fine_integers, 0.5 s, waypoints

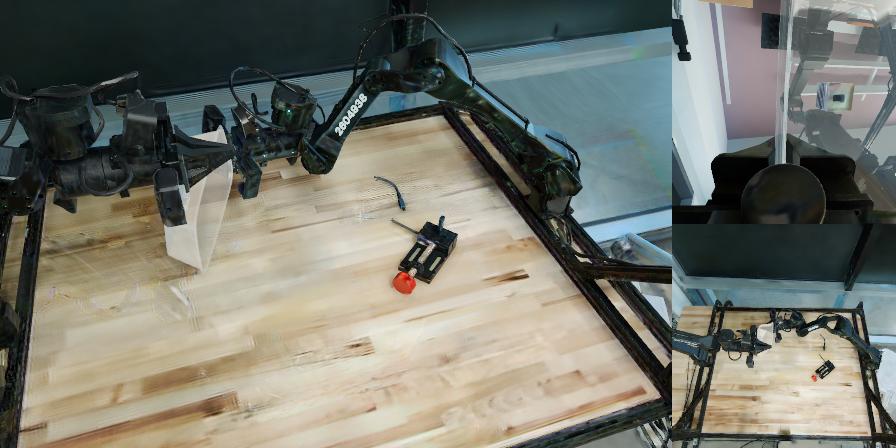R 598 -154 162, 94 25 21, -24 97 -11, 1. Camera 567 582 700, -20 -68 -70, -96 29 -1
59752,-15427,16156,-2510,13350,1281,132

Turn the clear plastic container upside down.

59485,-15524,15053,-2547,13219,1195,0
